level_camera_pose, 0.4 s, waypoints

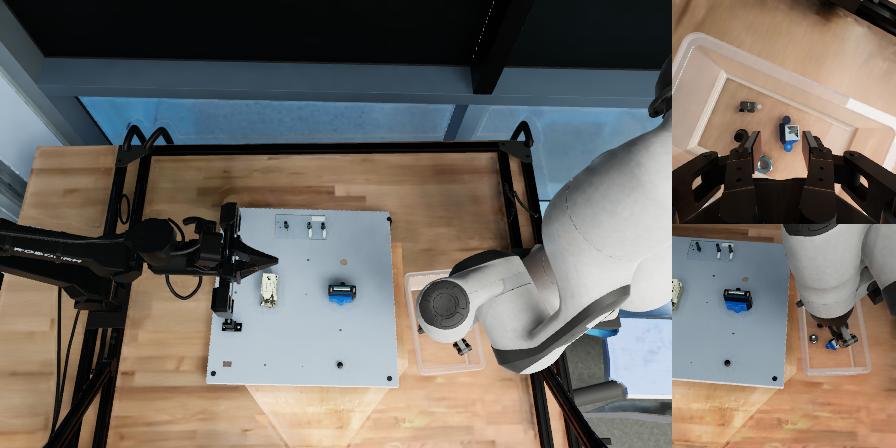R 230 1017 217, 22 97 12, 49 0 -87, 37. Camera 1080, 1 92 39, 100 -1 0
R557754304522597512549500413037

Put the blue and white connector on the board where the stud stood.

R559754302522597514550501414037
